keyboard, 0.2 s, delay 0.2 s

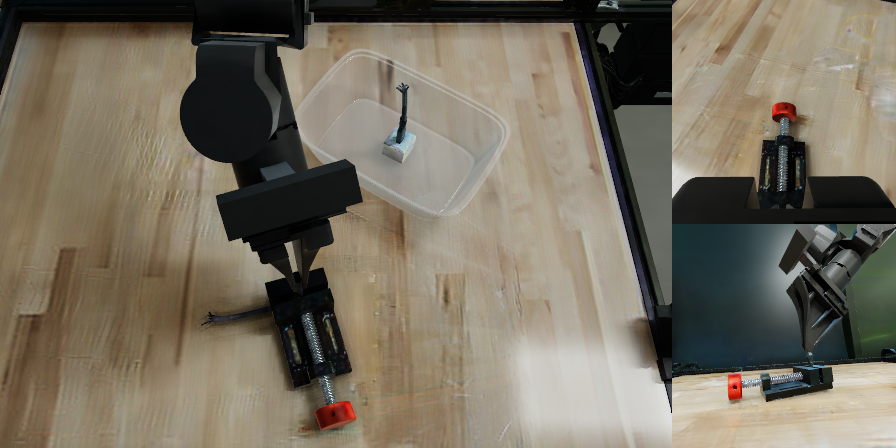R -34 513 207, 23 71 -67, -95 0 -32, 5. Camera 584, 0 89 45, 100 0 0

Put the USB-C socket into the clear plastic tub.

> r17 s1 x5
